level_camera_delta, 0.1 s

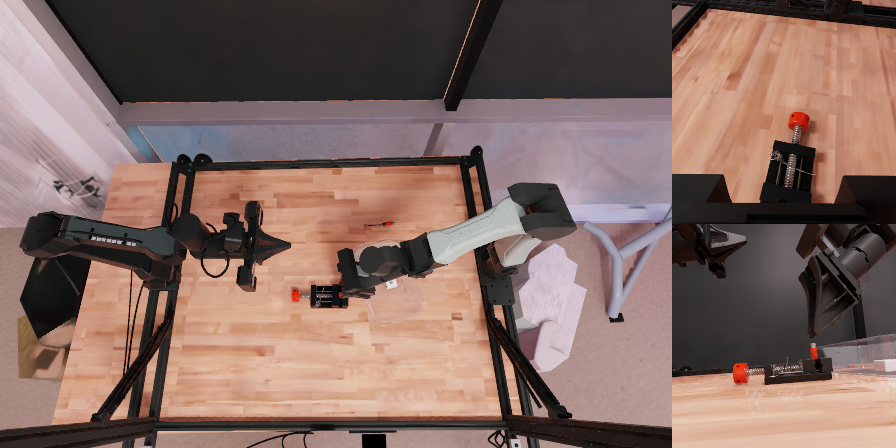R 27 983 253, -77 62 -14, -19 0 98, 28. Camera 1062, 1 91 41, 100 -1 0

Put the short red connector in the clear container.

R488519496500500503499
